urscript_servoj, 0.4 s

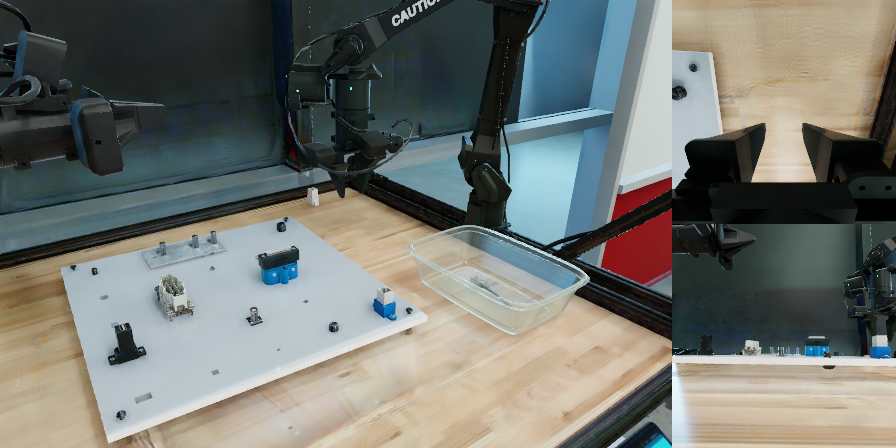R joints -41 84 55 -60 0 -131, 178 -157 86, 0 1 -100, -100 0 0, 38. Camera 699 557 402, -52 -76 -40, -83 56 0
servoj([-0.7232, 1.4661, 0.9527, -1.0551, -0.0078, -2.2915])
rq_move(134)

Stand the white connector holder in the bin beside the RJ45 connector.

servoj([-0.8873, 1.5968, 1.0605, -1.0283, -0.0019, -2.4624])
rq_move(133)
